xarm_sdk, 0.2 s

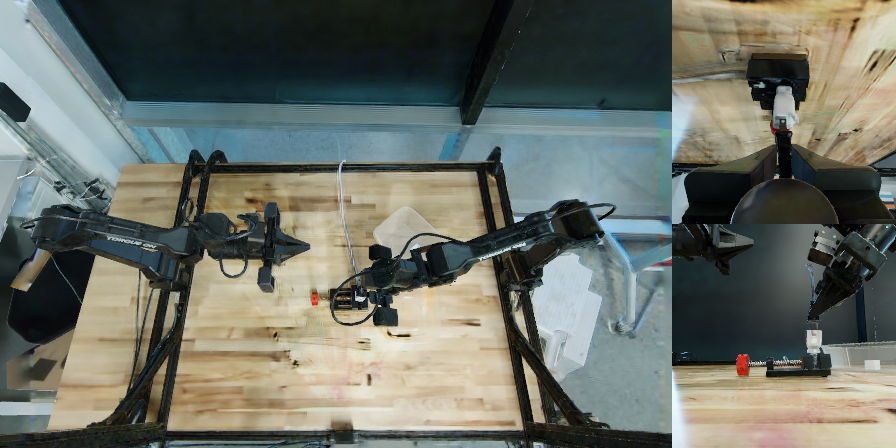R 414 58 108, 64 1 -77, -3 100 -2, 12. Camera 468 305 1019, 1 -43 -90, -100 -1 -1
arm.set_servo_cartesian([413.8, 57.7, 107.5, -178.8, 39.9, -177.4])
arm.set_gripper_position(133)

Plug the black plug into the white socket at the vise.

arm.set_servo_cartesian([413.9, 57.7, 104.6, -178.9, 39.6, -177.4])
arm.set_gripper_position(0)
